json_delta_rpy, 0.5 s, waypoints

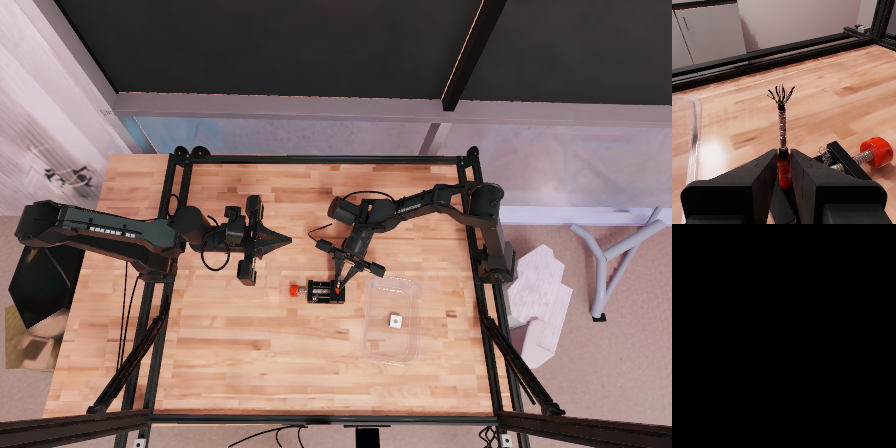R 420 48 78, 41 85 -33, 90 -44 -4, 10. Camera 473 301 1055, -4 -40 -92, -100 1 4

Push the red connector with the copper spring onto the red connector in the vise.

{"arm": {"position": {"x": -0.2, "y": 0.0, "z": -2.6}, "rotation": {"roll": 0.0, "pitch": 0.4, "yaw": 0.0}, "grip": 0.40}}
